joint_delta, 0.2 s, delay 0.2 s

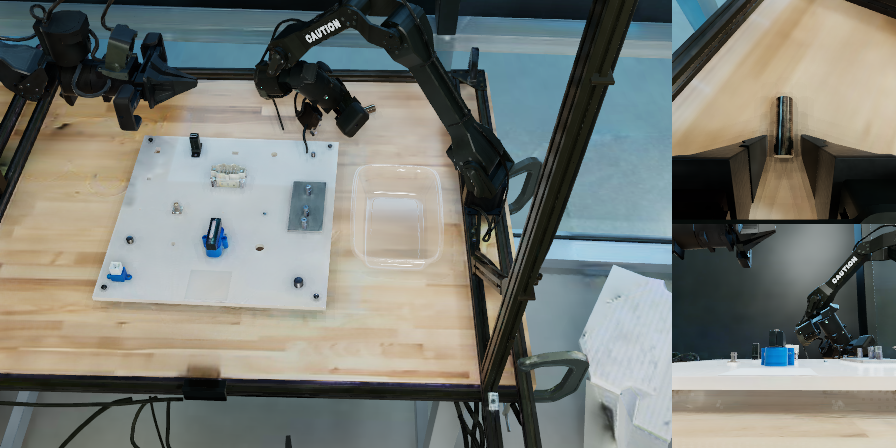R joints -29 130 88 -72 35 -52, 236 -245 17, -57 -34 -75, -51 86 0, 27. Camera 237 900 1015, 2 -64 -76, -100 -3 0

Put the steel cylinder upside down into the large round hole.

R510529528464522535499
